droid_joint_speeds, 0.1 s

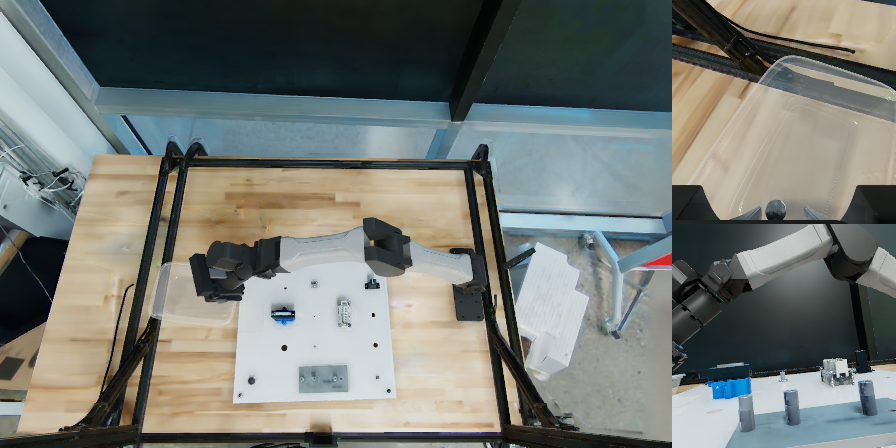R joints 1 148 128 -23 -15 -12, 644 40 43, 71 26 -65, 34 -94 -1, 36. Camera 378 291 1063, -3 -40 -91, -100 0 3

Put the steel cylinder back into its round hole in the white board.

[0.01, 0.01, 0.03, -0.01, 0.01, 0.01, 0.52]
